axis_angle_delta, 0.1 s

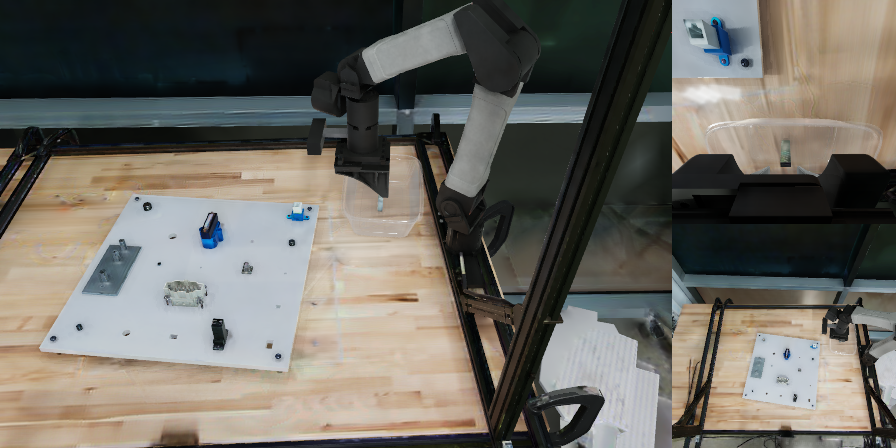R 132 -123 65, -3 3 -100, -14 -99 -2, 41. Camera 260 744 727, -3 -75 -66, -100 4 0

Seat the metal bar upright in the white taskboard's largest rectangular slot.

position: 0.6 -0.4 -0.9; rotation: -0.47 -0.73 0.50 2.1; gripper: 4.2
